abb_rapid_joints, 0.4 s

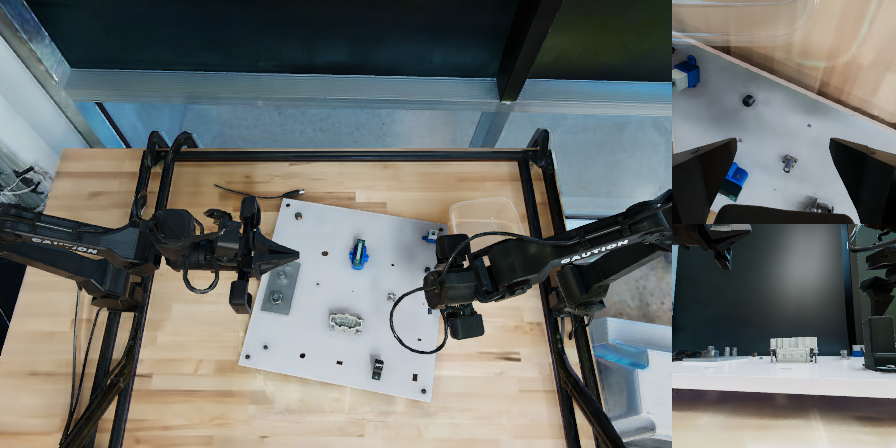R joints 10 77 48 -47 18 -2, 264 -10 98, 26 -26 -93, -12 95 -30, 74. Camera 461 294 1020, 1 -43 -90, -100 0 -1
MoveAbsJ [9.6,77.0,48.1,-47.2,18.2,-1.5], vmax, fine, tool0;
g_MoveTo 73.5;

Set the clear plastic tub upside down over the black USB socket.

MoveAbsJ [17.1,70.2,42.3,-59.0,24.7,9.6], vmax, fine, tool0;
g_MoveTo 79.8;
